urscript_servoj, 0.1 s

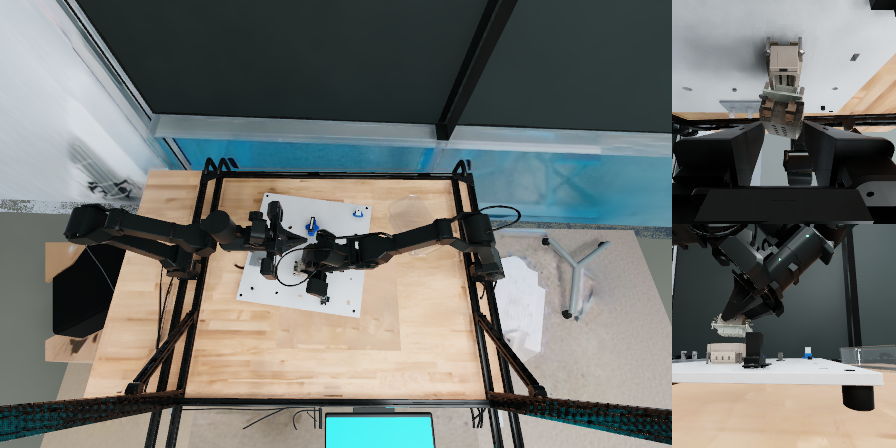R joints 4 119 81 -6 8 8, 551 11 110, 73 -10 -67, 13 99 -1, 34. Camera 463 305 1038, 0 -42 -91, -100 -2 1
servoj([0.0655, 2.0707, 1.4172, -0.1009, 0.1478, 0.1322])
rq_move(146)

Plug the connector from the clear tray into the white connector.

servoj([0.0668, 2.0733, 1.4237, -0.0928, 0.1459, 0.1358])
rq_move(255)
